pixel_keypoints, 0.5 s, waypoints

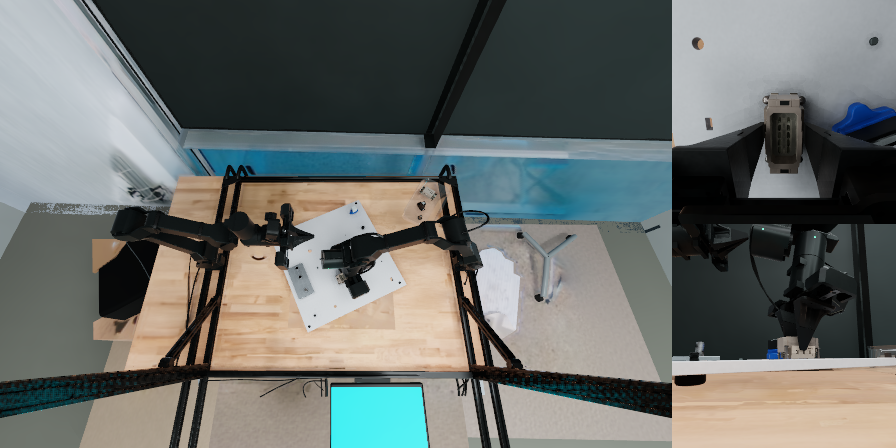R 31 185 982, -15 48 86, -42 -82 38, 33. Camera 1025, -1 -42 -91

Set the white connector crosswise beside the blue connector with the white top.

R517557478510580487508572474
